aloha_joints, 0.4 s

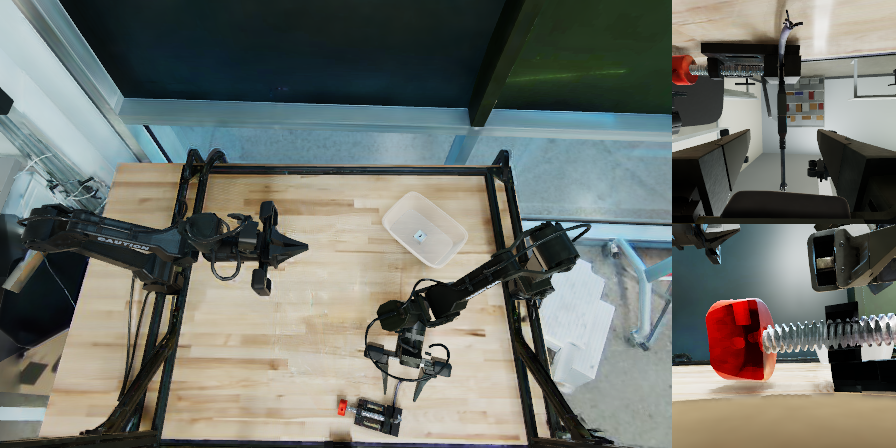R joints 18 108 45 25 -54 -31, 337 255 93, 20 91 -36, -98 22 2, 60. Camera 470 299 1047, 1 -43 -90, -100 -1 -1
[0.312, 1.888, 0.781, 0.439, -0.935, -0.540, 0.75]

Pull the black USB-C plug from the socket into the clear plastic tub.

[0.399, 1.953, 0.840, 0.514, -0.859, -0.452, 0.51]
